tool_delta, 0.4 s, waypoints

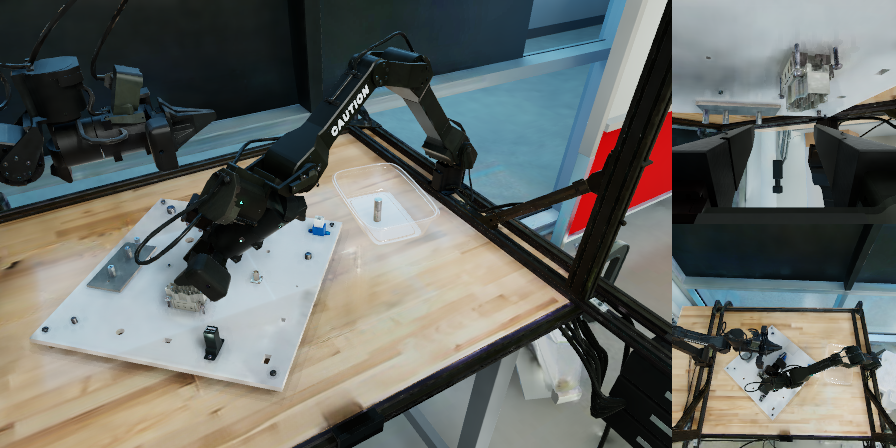R -229 500 568, -79 61 1, -2 -2 -100, 48. Camera 588, 0 59 81, 100 0 0

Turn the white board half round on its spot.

R504517507518506513501
